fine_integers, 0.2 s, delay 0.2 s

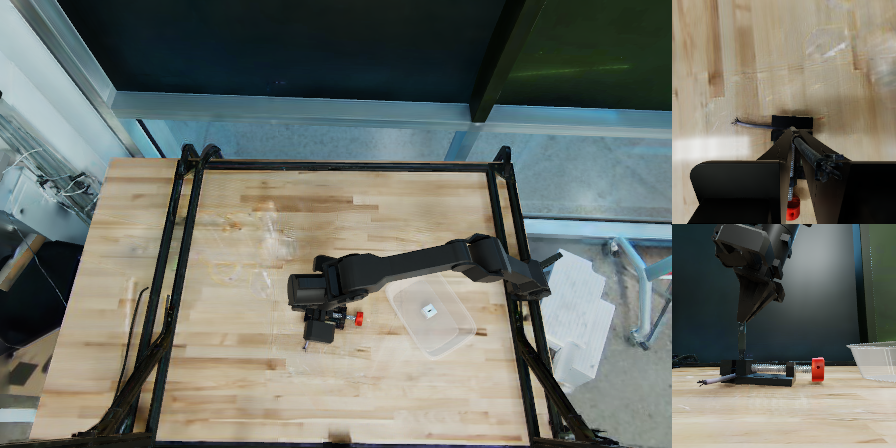R 529 71 103, 37 -3 -93, -9 -100 0, 4. Camera 475 302 1038, 0 -42 -91, -100 -2 0
52867,7143,10341,30650,-1374,5942,438

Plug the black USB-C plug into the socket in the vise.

52833,7128,10463,30649,-1377,5957,2258
